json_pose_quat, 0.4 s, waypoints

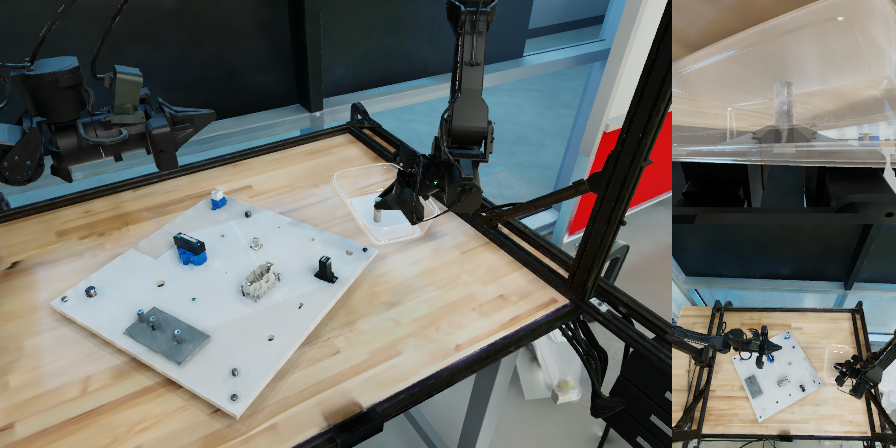R 186 18 47, 62 -52 -59, 64 77 1, 16. Camera 656 680 588, -39 -70 -59, -87 49 0
{"arm": {"position": [0.186, 0.018, 0.047], "rotation": [0.426, 0.307, 0.838, -0.152], "gripper": 0.016}}

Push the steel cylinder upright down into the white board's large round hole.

{"arm": {"position": [0.185, 0.017, 0.126], "rotation": [0.426, 0.306, 0.838, -0.152], "gripper": 0.000}}
